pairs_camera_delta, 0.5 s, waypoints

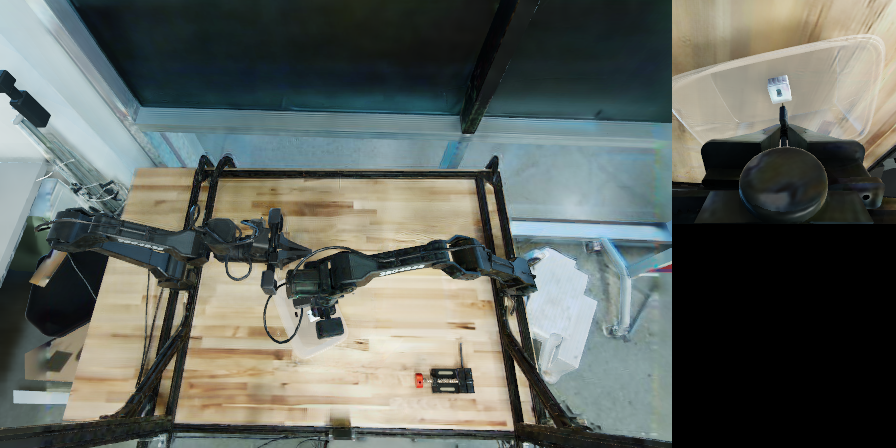R -51 212 945, -30 50 81, 23 86 -45, 7. Camera 1046, -2 -42 -91

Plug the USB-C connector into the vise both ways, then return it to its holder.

position x=-5 y=+6 z=+14 rotation rx=+0.5 ry=+1.8 rz=+4.6 grip=-7
